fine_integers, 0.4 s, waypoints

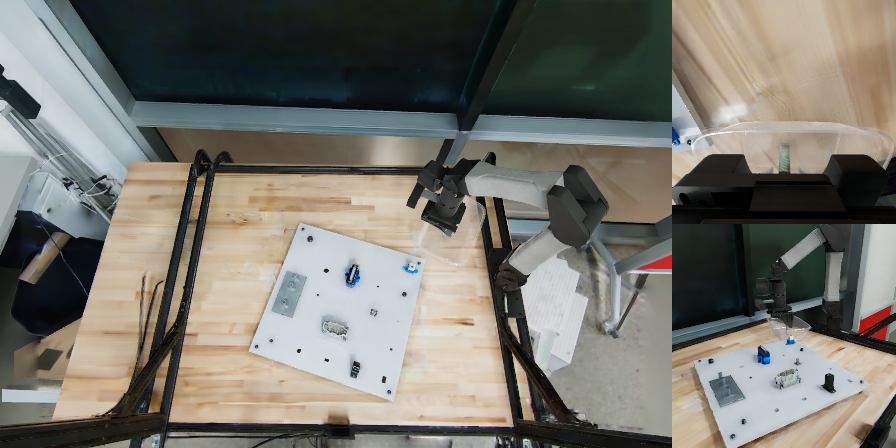R 143 -145 51, -3 2 -100, -45 -89 -1, 36. Camera 480 295 1012, 0 -42 -91, -100 -2 1
14299,-14500,5086,-30392,7279,526,3642

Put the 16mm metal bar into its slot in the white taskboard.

14792,-14635,4750,-30502,7156,298,3642
